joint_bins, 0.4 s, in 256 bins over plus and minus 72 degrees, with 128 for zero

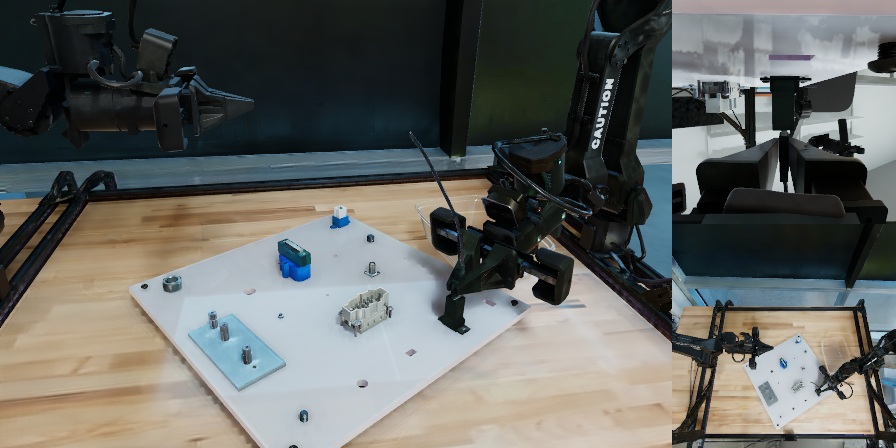R joints 22 96 7 76 -9 -3, 311 156 86, 83 51 -22, -52 85 0, 7. Camera 533 622 415, -15 -88 -45, -99 17 0

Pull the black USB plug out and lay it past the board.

128 122 129 121 128 127 0
